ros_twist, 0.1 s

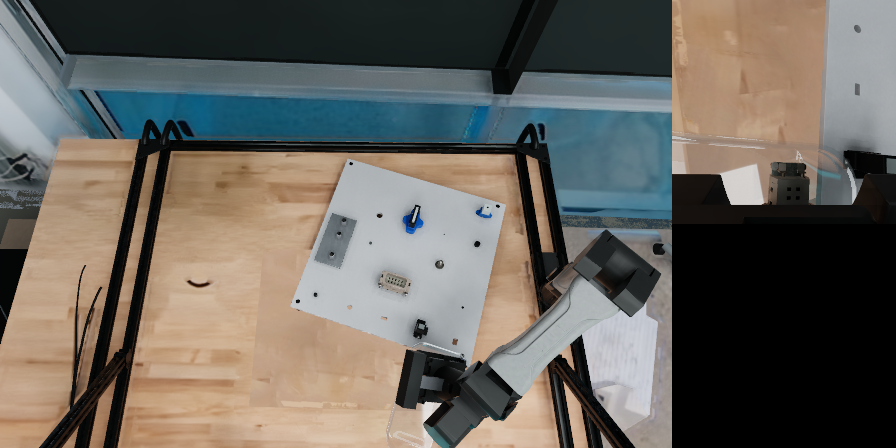R 269 166 35, 42 -36 -84, -20 -93 30, 32. Camera 462 311 1037, 1 -42 -91, -100 -2 0

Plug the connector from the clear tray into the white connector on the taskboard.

twist: {linear: {x: -0.007, y: 0.098, z: 0.008}, angular: {x: 0.24, y: -0.02, z: 0.19}}
gripper: {position: 0.000}
